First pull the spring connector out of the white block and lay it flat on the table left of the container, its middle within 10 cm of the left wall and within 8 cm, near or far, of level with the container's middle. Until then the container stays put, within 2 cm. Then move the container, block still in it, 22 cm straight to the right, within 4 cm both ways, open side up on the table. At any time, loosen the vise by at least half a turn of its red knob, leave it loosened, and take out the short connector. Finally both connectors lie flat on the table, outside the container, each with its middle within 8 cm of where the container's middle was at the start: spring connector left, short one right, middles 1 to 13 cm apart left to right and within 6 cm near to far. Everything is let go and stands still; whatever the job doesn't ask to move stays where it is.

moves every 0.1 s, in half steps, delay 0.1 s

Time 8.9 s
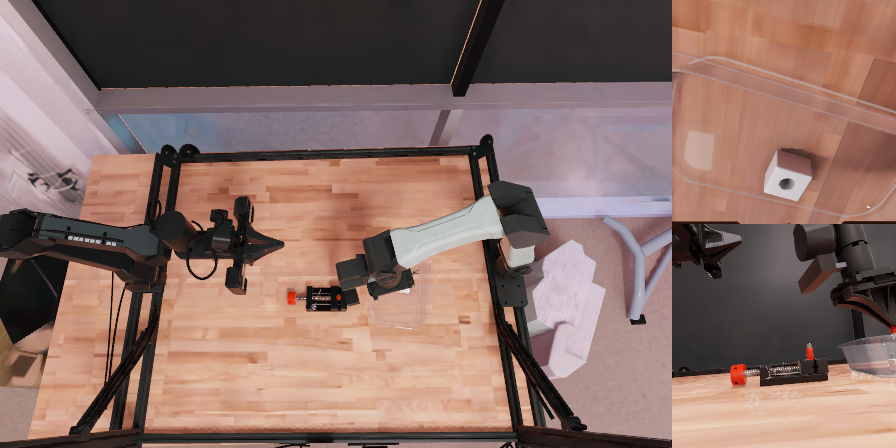C567 R548748315517598508472497596009

hold
hold
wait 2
R499494487500508510492
R498486473500516518492
R494476454500522531492
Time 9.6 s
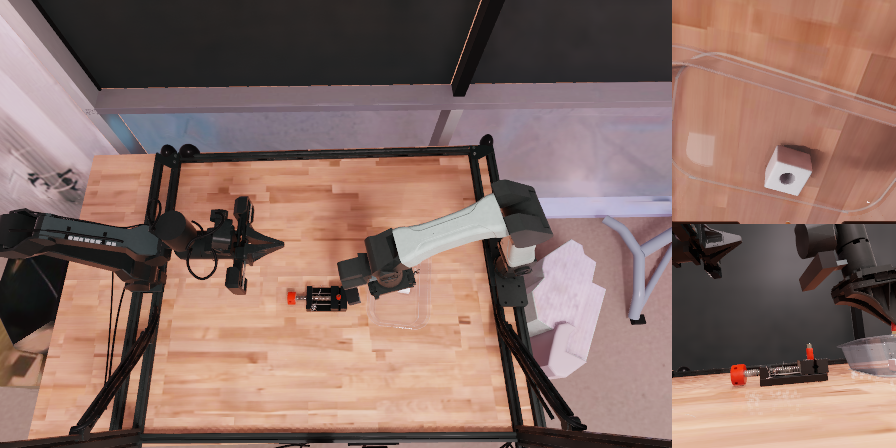C567 R549747315516598508475496597009

R481472437499526543492
R475480427500528549492
R468490428501530553492
R466498429503530554492
R462502429502532556492
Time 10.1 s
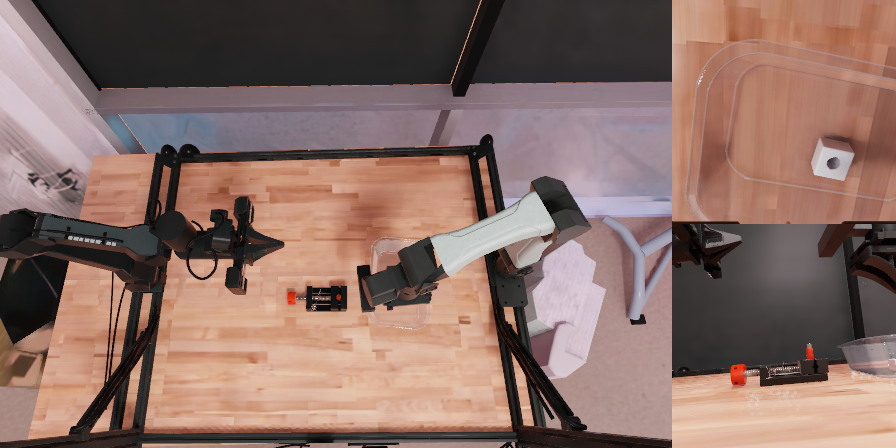C567 R551742301491599508489491599009

R457502425500532557492
R455502425500532559492
R452502426497532561492
R454502427497534561492
R455506433495532560492
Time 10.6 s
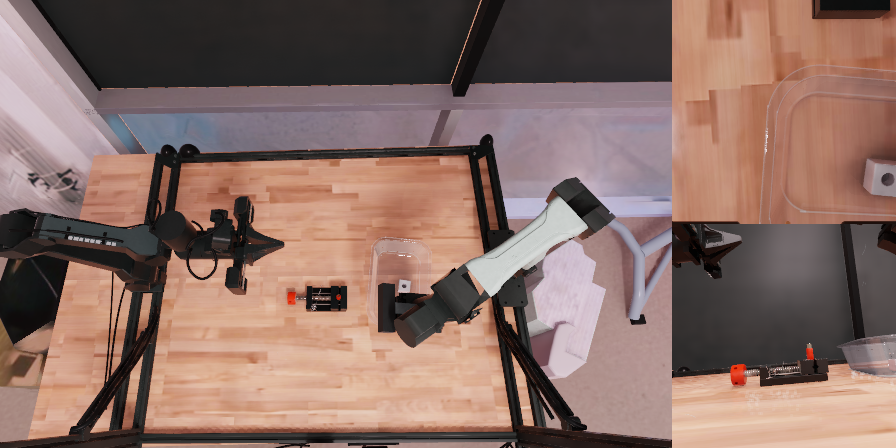C567 R551744288466593512502488599009

R454508439495530562492
R455518452497522563492
R456524458501516564492
R458536468500510566492
R456542474500508566492
